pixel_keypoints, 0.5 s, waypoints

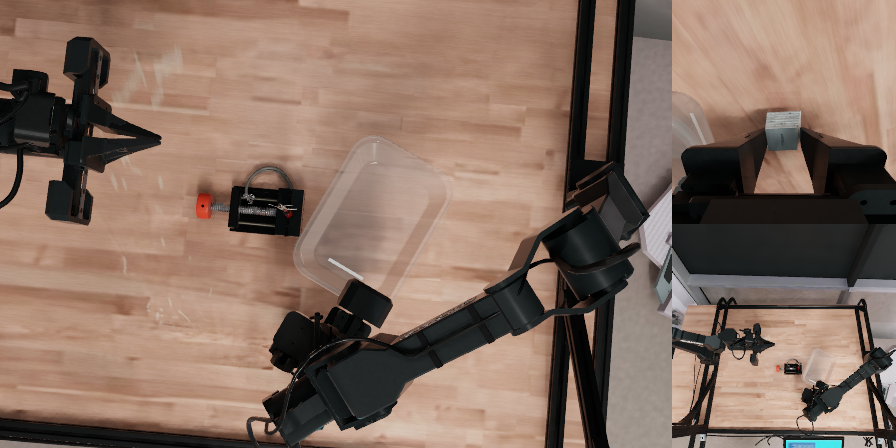R -14 159 1010, -21 -5 98, -50 86 -6, 30. Camera 1054, 0 -8 -100

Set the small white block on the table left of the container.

R510706517494666514486686516
